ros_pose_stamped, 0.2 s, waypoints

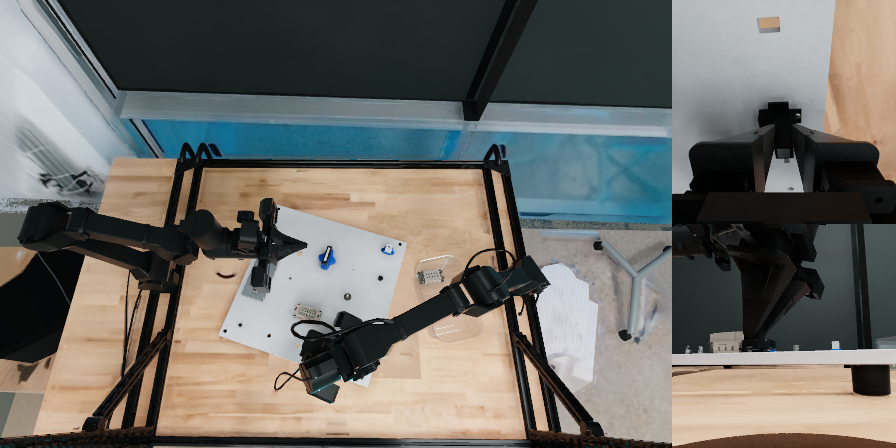R 490 192 57, 32 -13 -94, 36 93 0, 13. Camera 466 308 1027, 1 -42 -91, -100 -2 0
pose: {position: {x: 0.4902, y: 0.1921, z: 0.0568}, orientation: {x: 0.182, y: 0.968, z: -0.032, w: 0.172}}
gripper: {position: 0.0131}

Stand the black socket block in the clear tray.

pose: {position: {x: 0.4895, y: 0.1917, z: 0.0580}, orientation: {x: 0.182, y: 0.968, z: -0.033, w: 0.172}}
gripper: {position: 0.0000}
